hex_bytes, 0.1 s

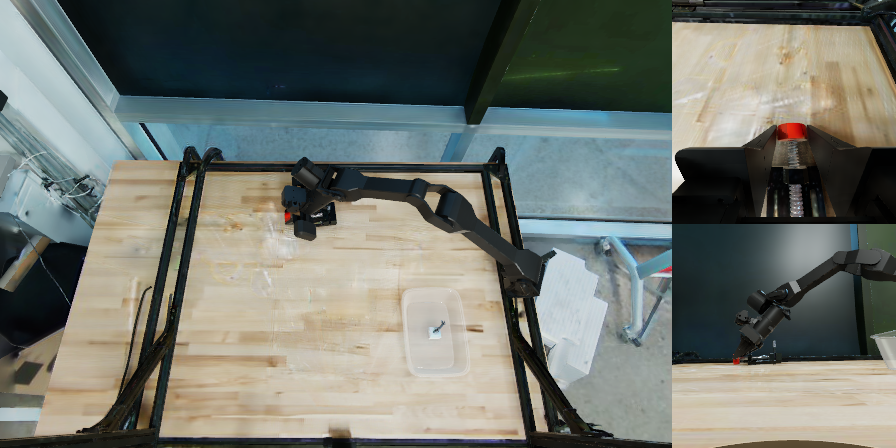R -129 1005 498, -67 74 -7, -8 3 100, 33. Camera 1034, 0 90 43, 100 0 0

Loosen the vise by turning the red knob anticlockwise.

7FD80F7FD81A7FE82875E
